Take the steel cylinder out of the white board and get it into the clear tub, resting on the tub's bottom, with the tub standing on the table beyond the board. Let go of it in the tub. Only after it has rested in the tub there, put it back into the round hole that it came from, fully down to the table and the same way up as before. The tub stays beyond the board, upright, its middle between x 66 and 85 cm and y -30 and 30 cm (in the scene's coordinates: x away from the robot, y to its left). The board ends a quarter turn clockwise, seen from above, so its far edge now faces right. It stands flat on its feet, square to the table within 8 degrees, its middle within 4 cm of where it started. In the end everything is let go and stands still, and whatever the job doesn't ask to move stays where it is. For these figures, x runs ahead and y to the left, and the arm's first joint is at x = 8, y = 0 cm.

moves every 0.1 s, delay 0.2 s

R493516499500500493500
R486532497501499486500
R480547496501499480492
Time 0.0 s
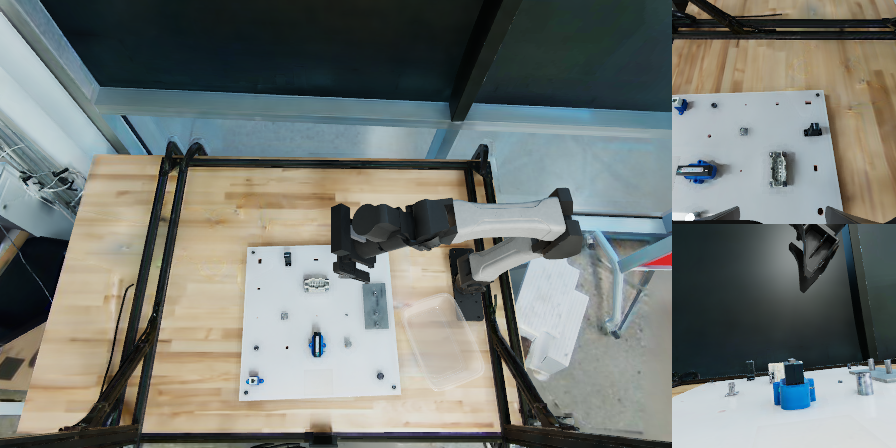C566 R510712320428569499499501600074

R481561496501498474492
R486565496501498473493
R489561495501498473500
R491559494502498473492
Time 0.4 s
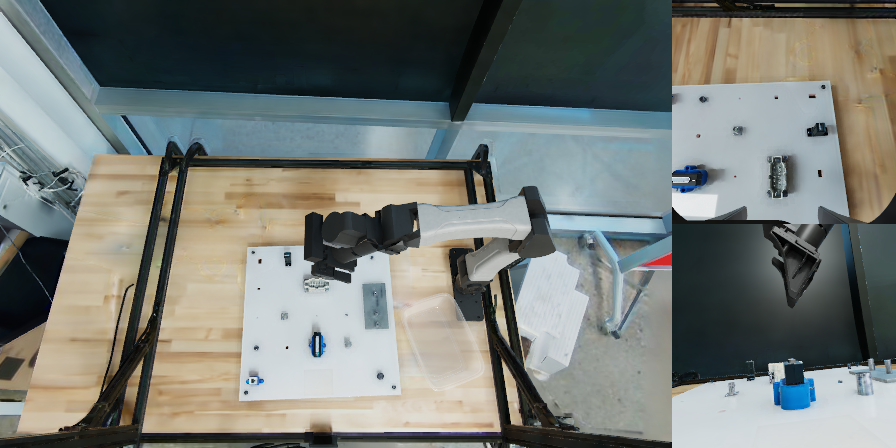C566 R501723320438579499499501600064

R492559494502497472500
R501545494501497477500
R511530495501498483500
R518516497501498488500
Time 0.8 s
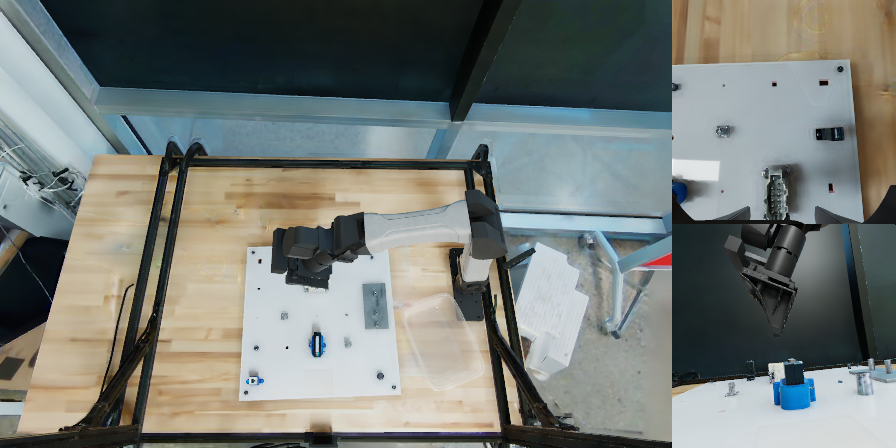C566 R492738319455589499499501600056

R516509497500498491500
R513509497500498492500
R513509496500498493500
R511509496500498494500
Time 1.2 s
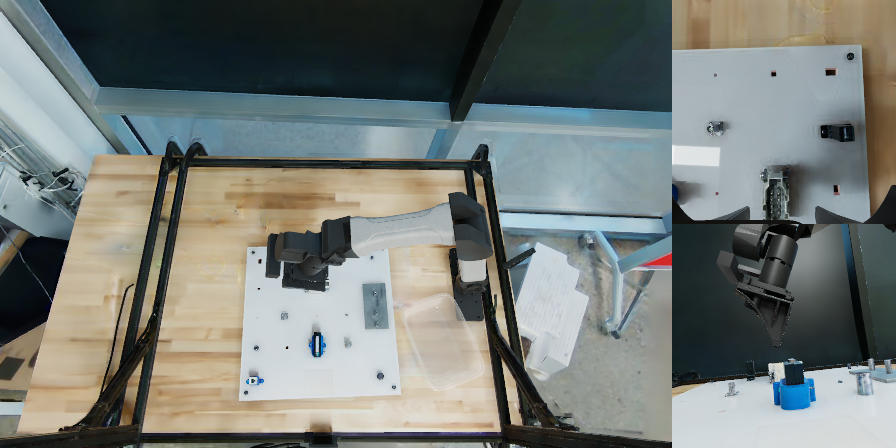C566 R493741319461592499499500600057

R508508497500498495500
R505508499500499496500
R503507500500499497500
R501505500
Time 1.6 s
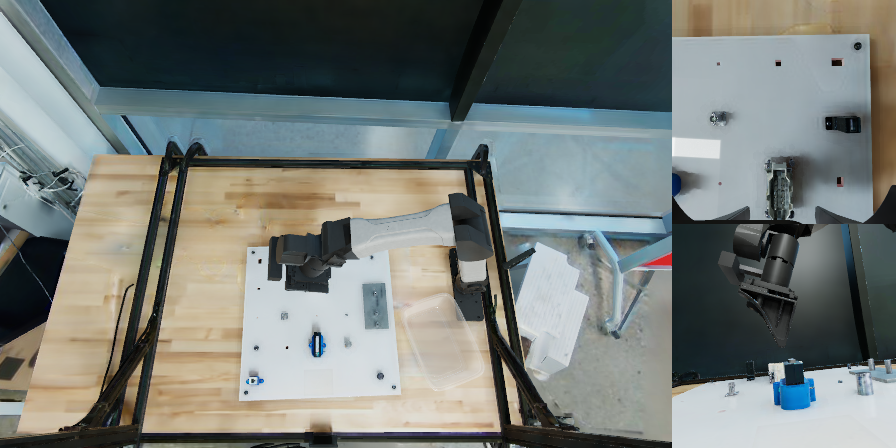C566 R495742318465594499498500600057

hold
hold
hold
R500511500500500497494
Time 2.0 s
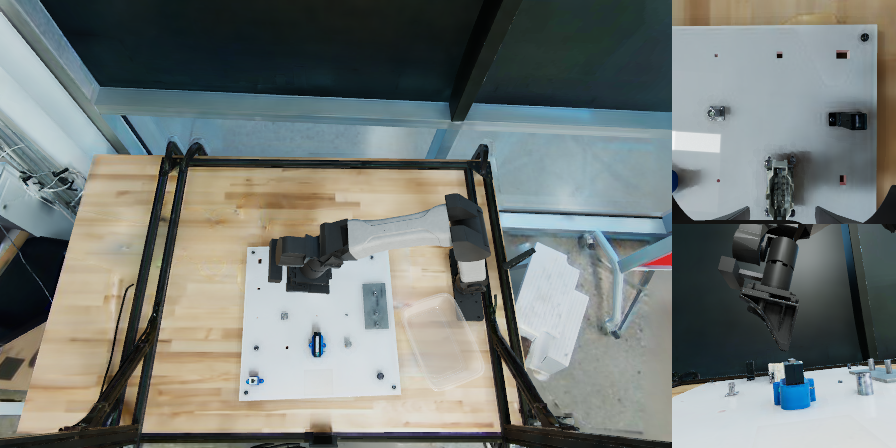C566 R496744318467594498497501600057

R501519499501500495494
R501525499501500493500
R500519499501500495505
R500514499501500497493
R499510499501500498493
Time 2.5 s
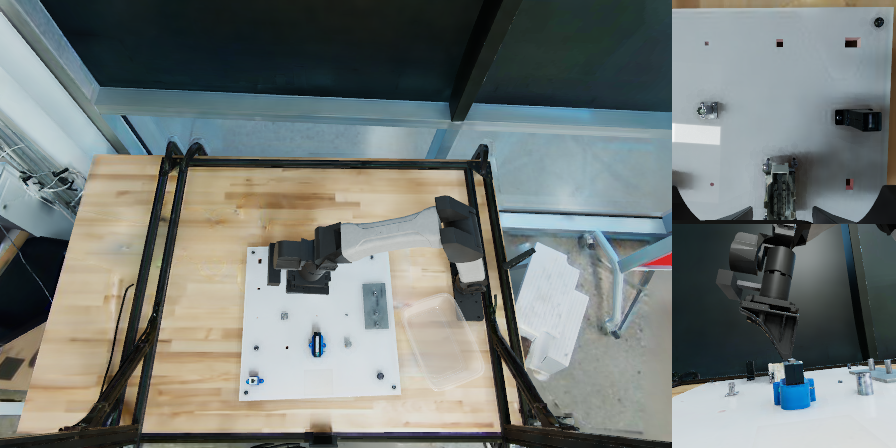C566 R497749318473596499497501600052

R499510498500500498500
R498512499501500497500
R498511499
R497508498500500499500
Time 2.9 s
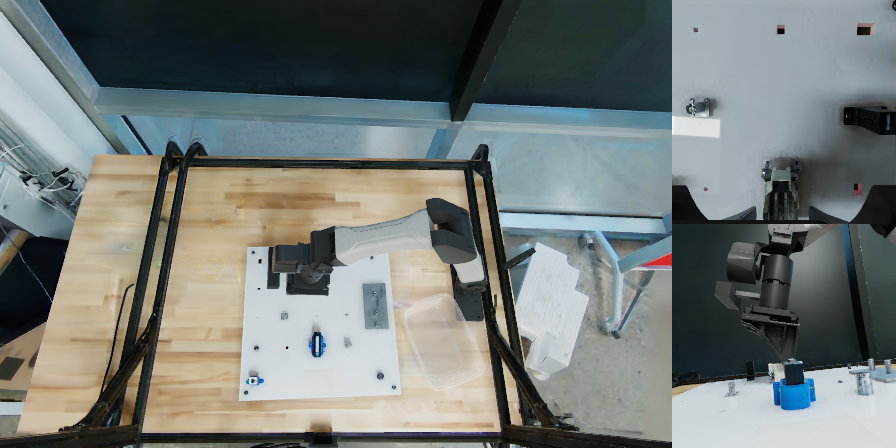C566 R498753318477597499497501600045

R497506498500500499500
R496506499
R496505499
R496502499
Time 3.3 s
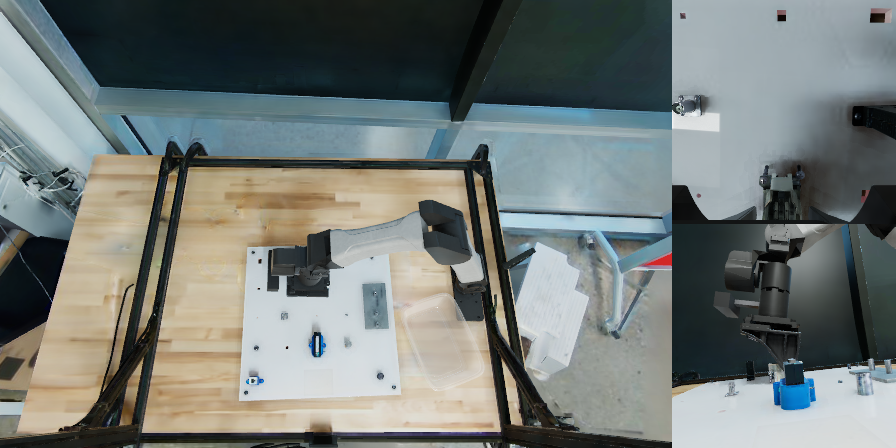C566 R498756317480598499496501600045

R496499499
R496499499
R495499498
R496499499
R496499499
R496499499
R496499499
R496499499
R496499499
R496499500
R498499500
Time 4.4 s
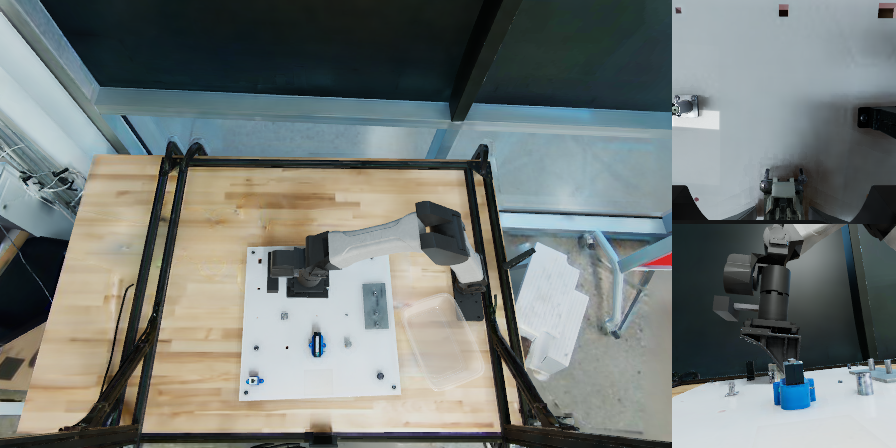C566 R498757317481598499496501600045

hold
hold
hold
R500500500500500499460
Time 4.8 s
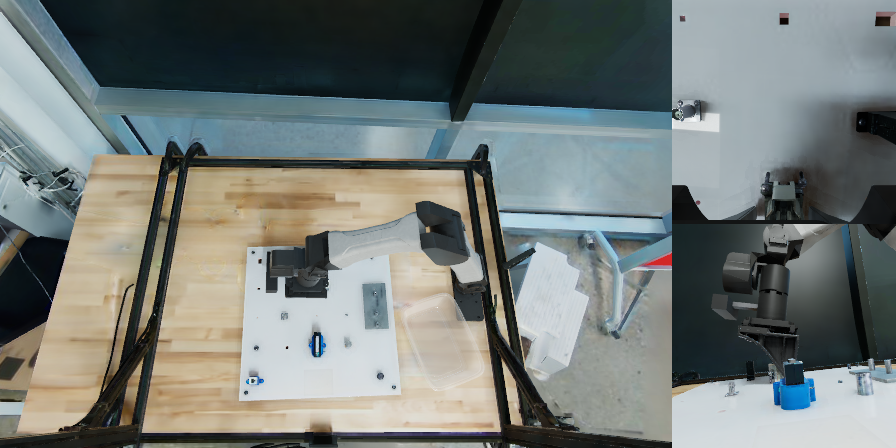C566 R497757317480598499496501600045

R501500500500500499460
R501500500500500499469
R501500501500500499473
R501500501500500499473
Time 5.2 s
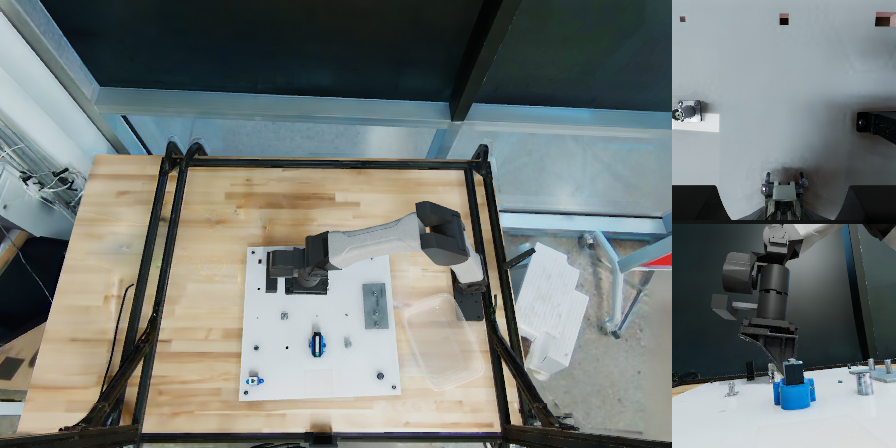C566 R497757317480598499496501600028

R501500501500500499473
R497494501503500500490
R493487501505500500490
R494488501505500501490
R494488500503500502490
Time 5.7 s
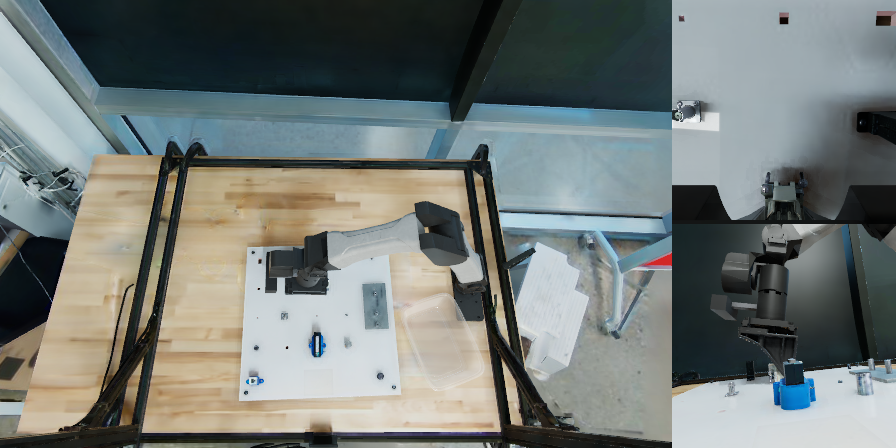C566 R497757317481598499496500600028

R494488500502500504490
R494488500502499504490
R493488500502499504490
R493488500502499504490
R494488500502500504490
R494489500502499504490
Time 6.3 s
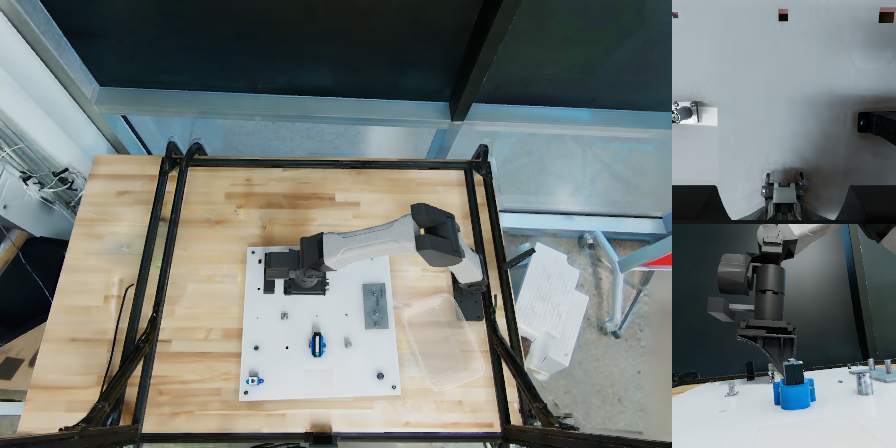C566 R497757317484599500497499600028

R494489500502499504490
R494489500501499504490
R495490501501500504490
R496491502500500503490
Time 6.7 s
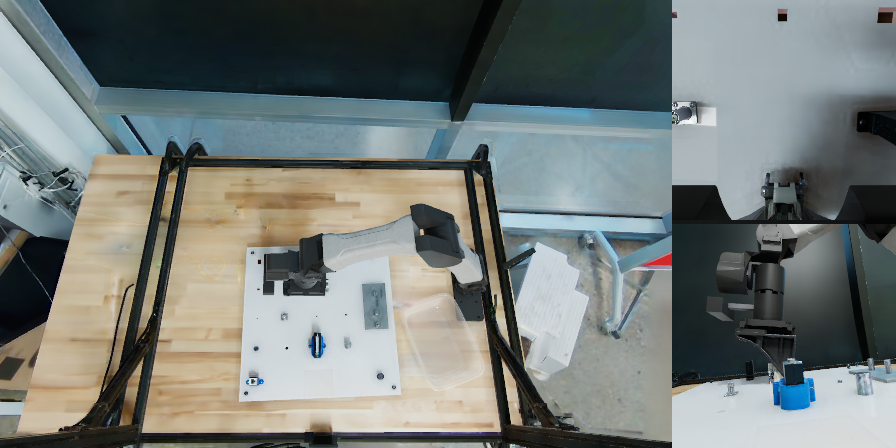C566 R497757317484599502496498600028

R497492502500500503490
R497492502
R497492502
R497492502
R497493502
R497493502
R497493502
R497493502
R497493502
R497493502
R498494501
R498495500
R499497500
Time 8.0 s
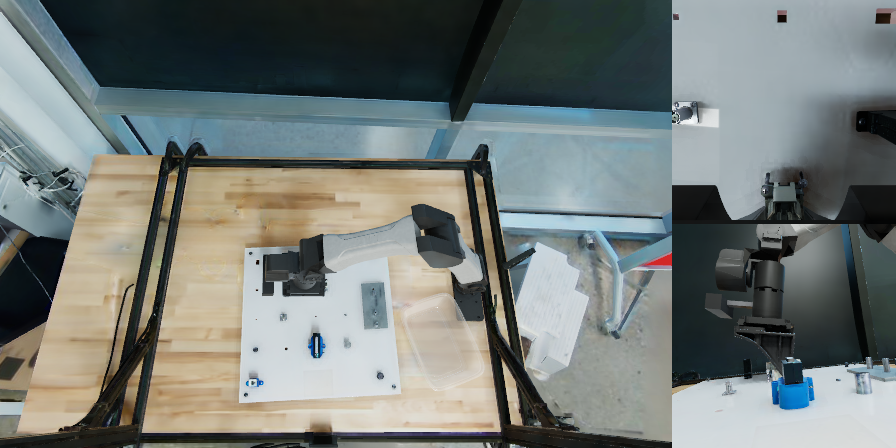C566 R496756316482598502496497600028

hold
hold
hold
R496500502500503500490
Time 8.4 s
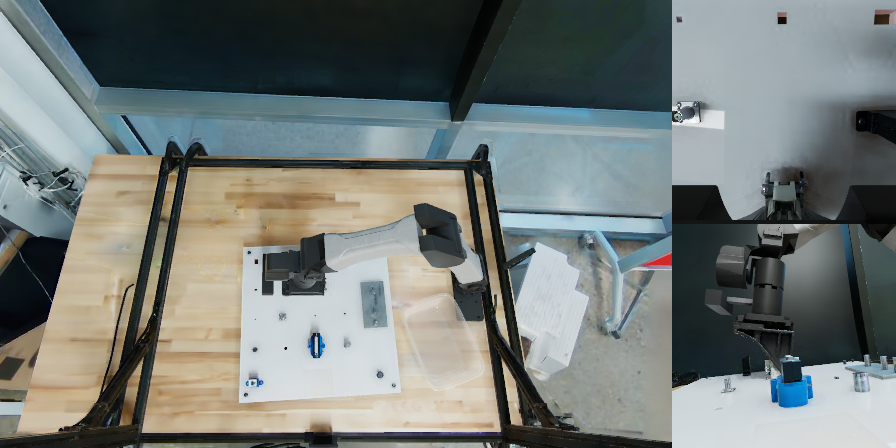C566 R496755317481598502495497600027

R492500506500504500490
R493501507500508500490
R494504508499512499490
R497509510499517498490
R499511512499522498490
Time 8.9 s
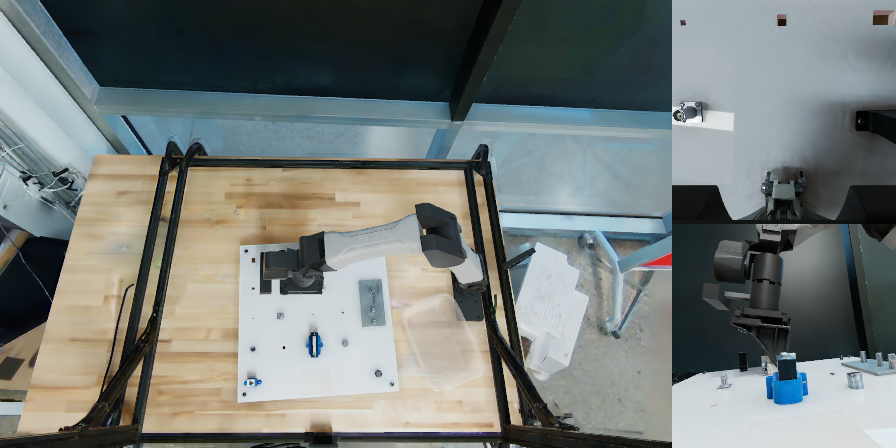C566 R494752317479598503495496600027

R498512512499526498490
R498513512499529498490
R497513511499531498490
R497514510499531498490
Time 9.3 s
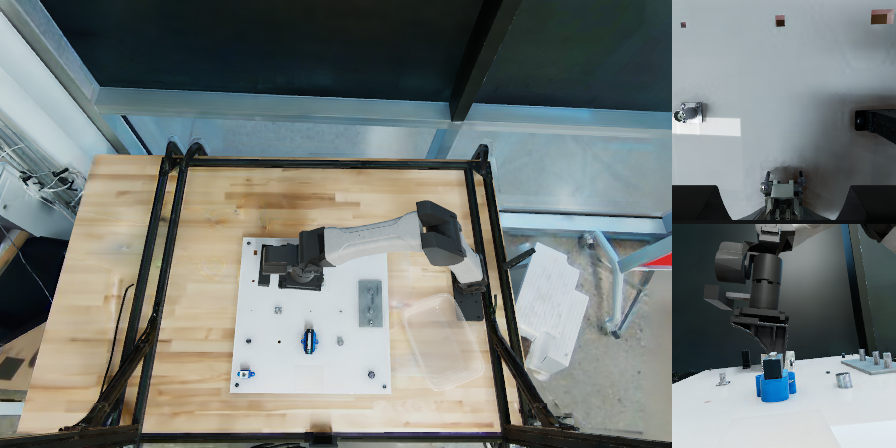C566 R494751319480598505505496600027

R497515509499531498490
R497517507499531498490
R497517506498531497490
R497518504498531497490
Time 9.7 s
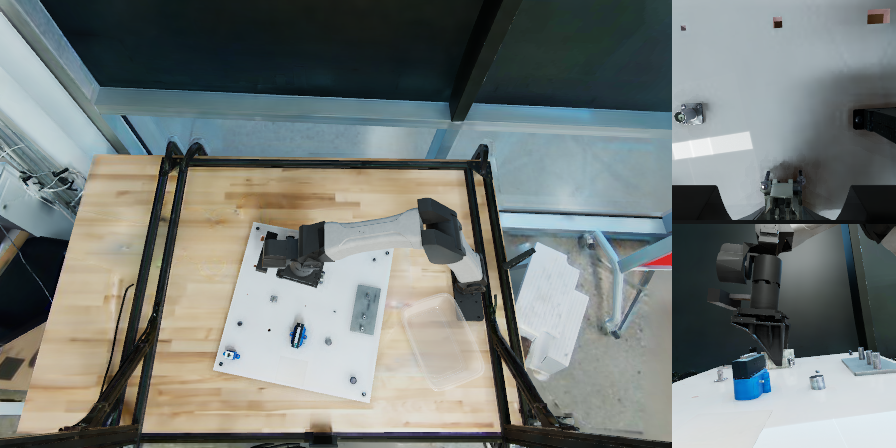C566 R494750322480597510525496597027

R495519503497531497490
R494521501497530497490
R492522498496530497490
R490523495495529498490
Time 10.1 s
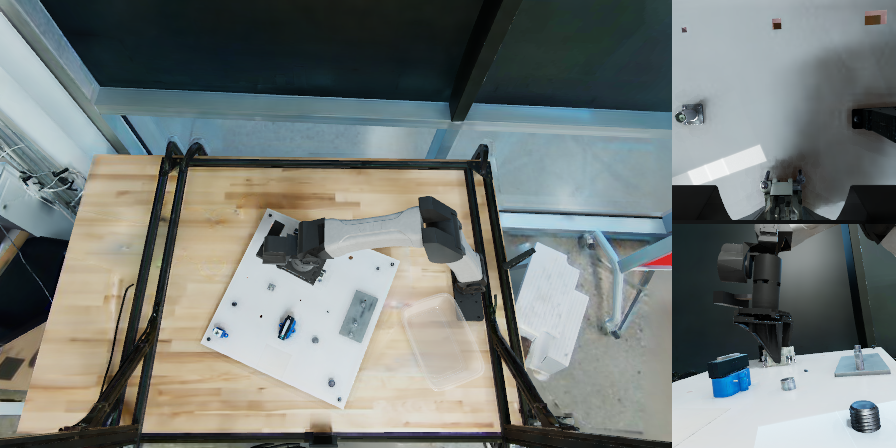C566 R494749324482597516545494589028

R490524493495529498490
R490524492495529498490
R491524490495529498490
R492523488495529498490
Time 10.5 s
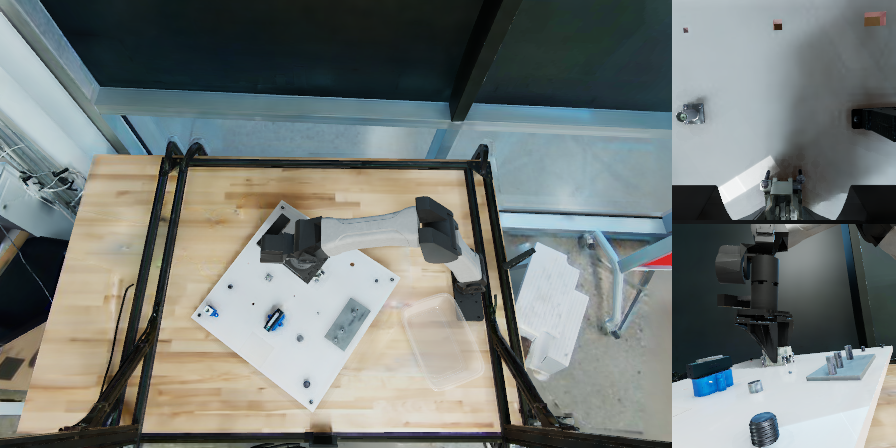C566 R493749324486597520562493578027

R495523485496529498490
R496522483496528498490
R500522482496529498490
R502522478496528498490
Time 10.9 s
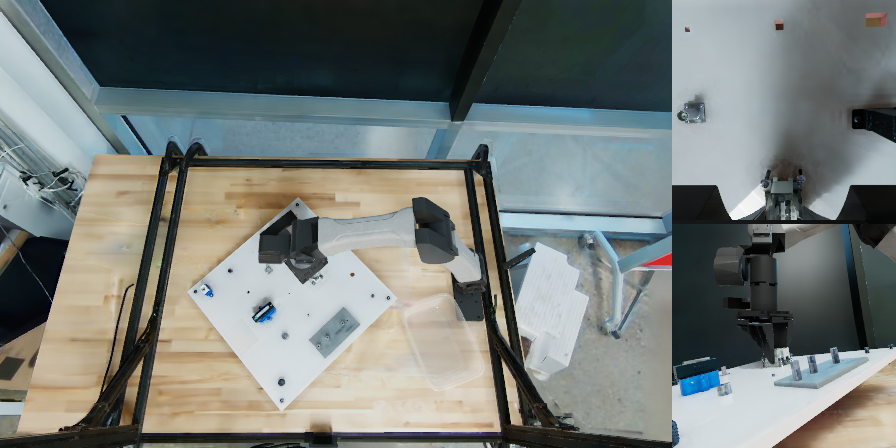C566 R493749323490597522577494563027

R508522474496528499490
R513522472497528499490
R522522470497528498490
R531518470497529498490
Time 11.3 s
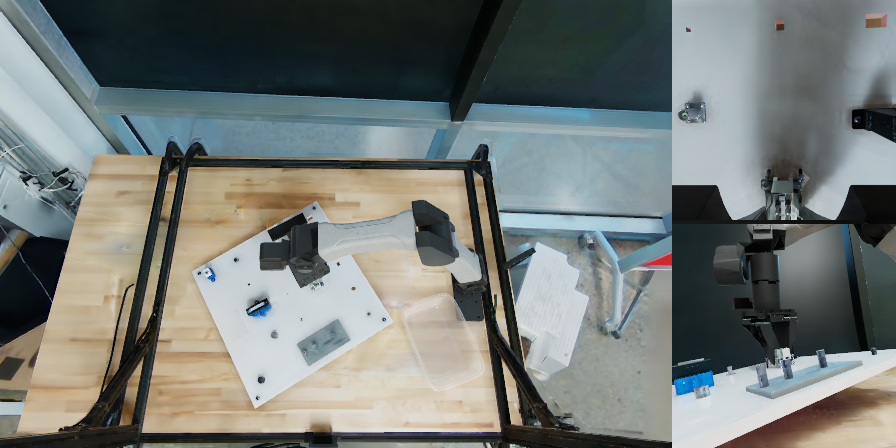C566 R494750319493597523588495547027

R541515471497529496490
R547512472498529495490
R550512471498529495490
R552512469498529495490
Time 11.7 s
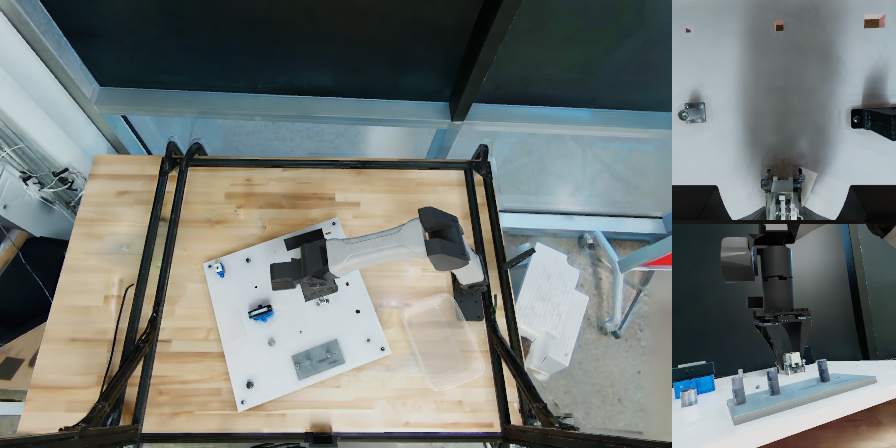C566 R499752310495597523596498529027

R543512475498526495490
R533511482498523495490
R521511492499517495490
R515512497499513496490
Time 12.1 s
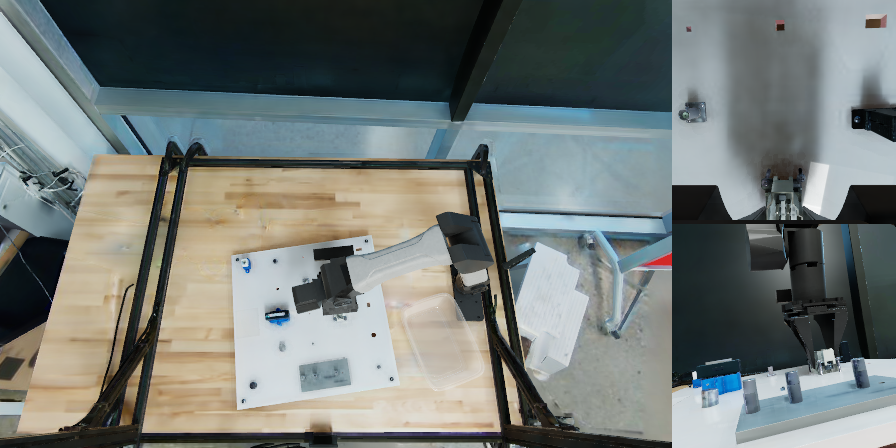C566 R511751300500597523599498510027

R512513500500511496490
R512513501500510496490
R511516501500509497490
R511519501500509498490
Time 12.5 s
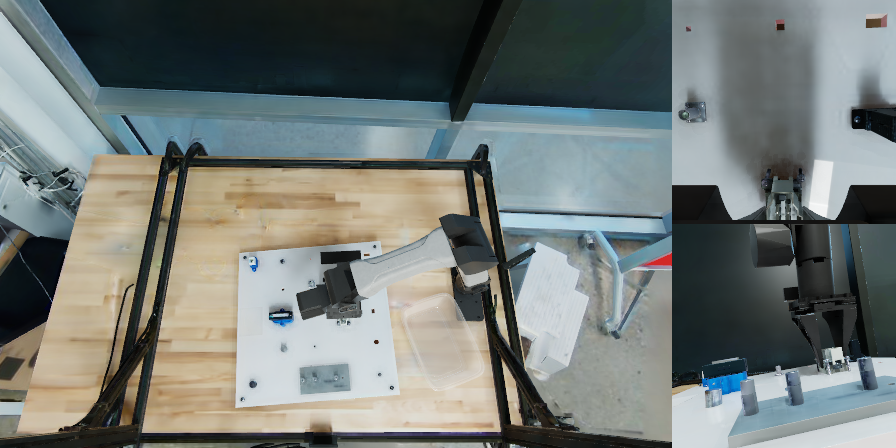C566 R512751298501597523600498505027

R510520500500508499490
R509520501500507499490
R508518501500506498490
R508516502500506497490
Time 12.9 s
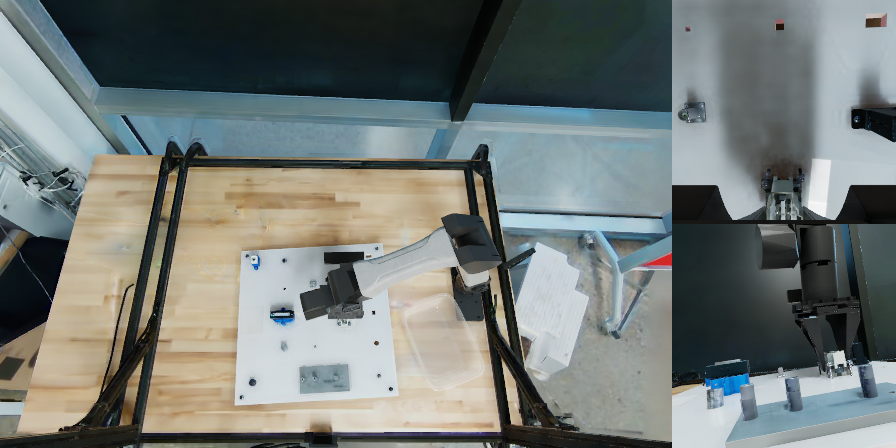C566 R513753298499598522600500503027

R508515501500506496490
R508515501500506496490
R508514501500506496490
R508514501500506496490
R508514501500506496490
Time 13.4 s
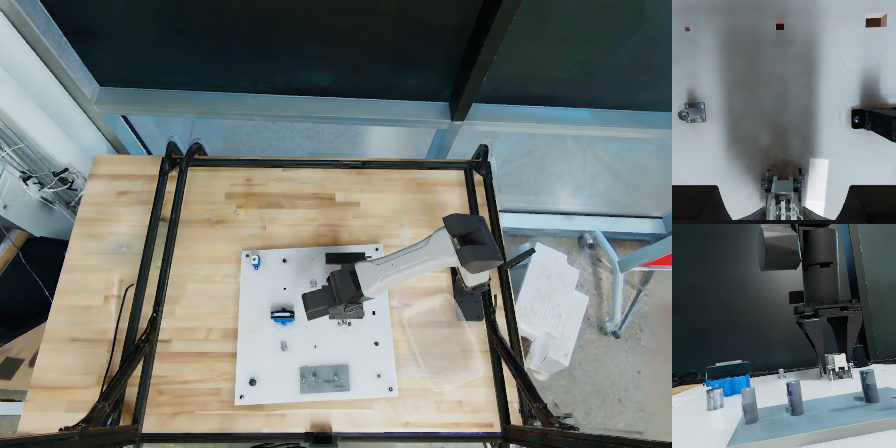C566 R513754298498598522600501502027

R508511502500505496490
R508509502500504495490
R508507502501502495490
R508506502501502495490
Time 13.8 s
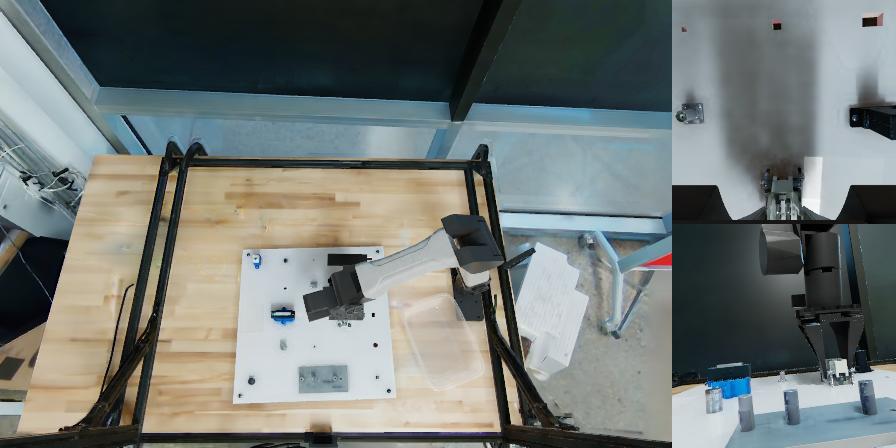C566 R513755298498598522600502499027

R506506502501502496490
R506506502501502496490
R506506502501502496490
R505506502501501496490
R505505502501501496490
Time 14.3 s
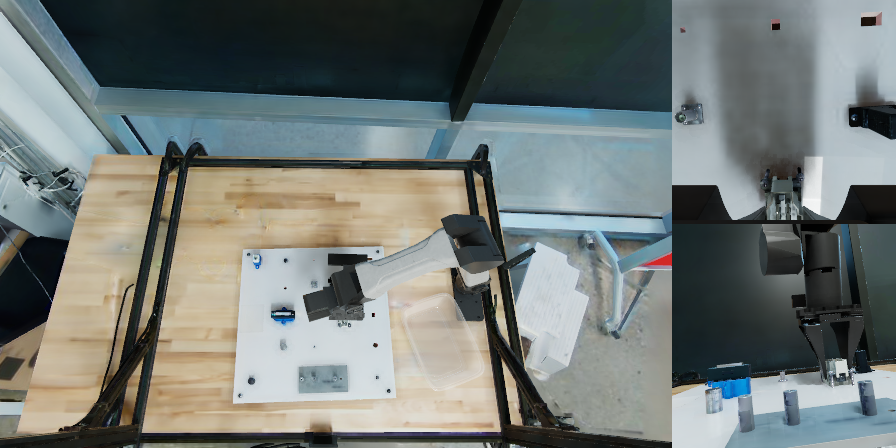C566 R513755298498598522600502498027

R505505502501500497490
R505505502501500497490
R505505502501500497490
R505505502501500497490
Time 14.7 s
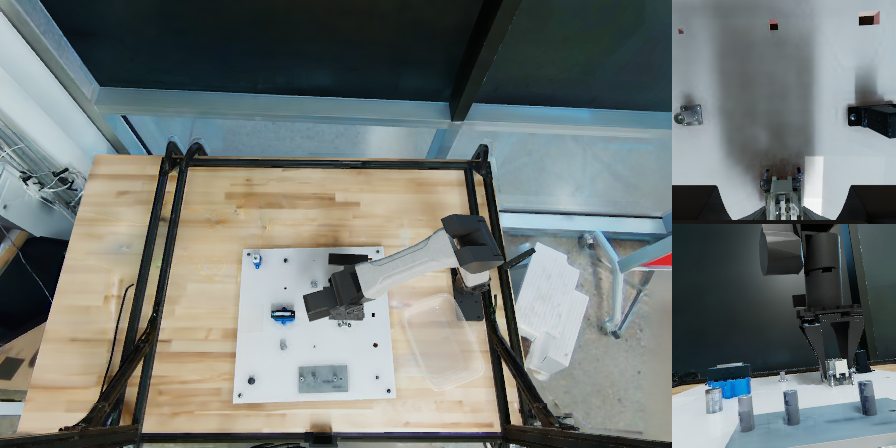C566 R513755298498598522600502497027

R505505502501500497490
R505505501501500497490
R504505501501500497490
R505505501501500497490
R504504501500500497490
R504504501
R504504501
R504504502
R504504502
